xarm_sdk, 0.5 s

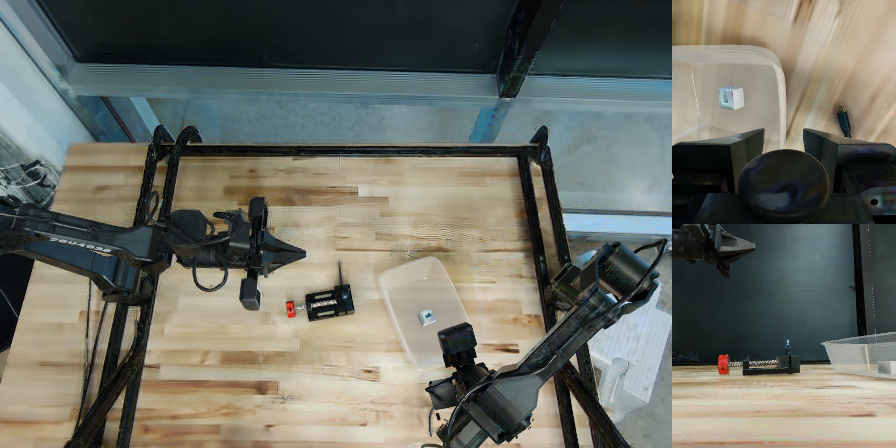R 253 158 83, 13 -41 -90, -30 85 -43, 34. Camera 467 297 1029, 1 -42 -91, -100 -2 -1
arm.set_servo_cartesian([253.0, 158.0, 83.2, -154.6, -0.6, -160.7])
arm.set_gripper_position(364)

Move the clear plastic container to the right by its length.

arm.set_servo_cartesian([257.1, 150.1, 65.9, -154.6, -0.6, -160.5])
arm.set_gripper_position(363)
